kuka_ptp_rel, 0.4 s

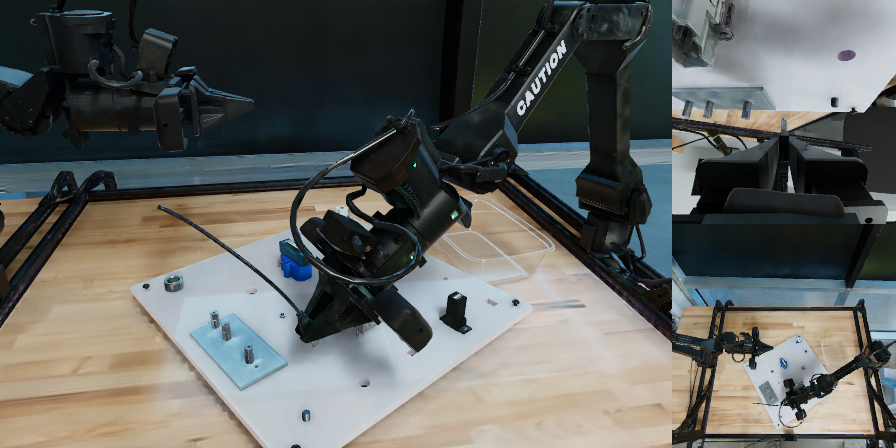R joints 26 113 70 7 8 -1, 492 212 89, 76 23 -60, -34 94 -7, 8. Camera 533 622 415, -15 -88 -45, -99 17 0

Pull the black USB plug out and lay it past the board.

PTP_REL {A1 0.08, A2 6.21, A3 9.44, A4 -6.04, A5 1.47, A6 0.58}
GRIP(4.1)
